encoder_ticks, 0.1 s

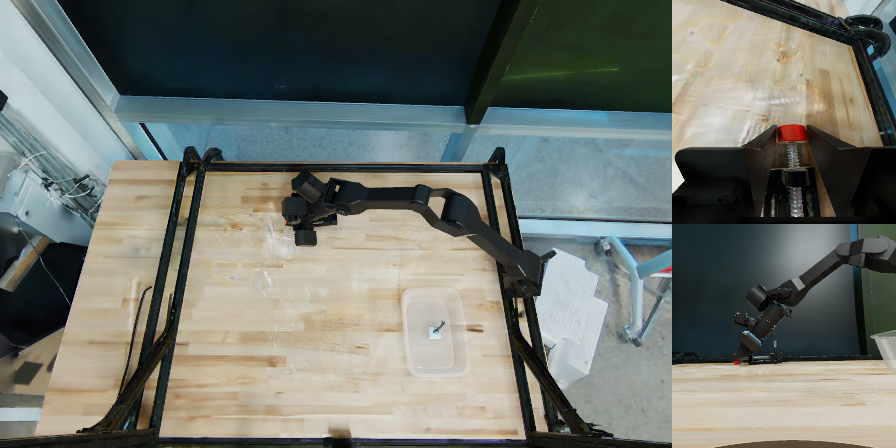R joints -19 145 113 -16 -7 -26, 609 -189 28, 68 -11 -73, 9 -97 23, 33. Camera 476 306 1034, 0 -43 -90, -100 -1 0
1831,3698,3337,1871,1969,1747,33

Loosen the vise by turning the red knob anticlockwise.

1808,3730,3416,1790,1882,1792,28
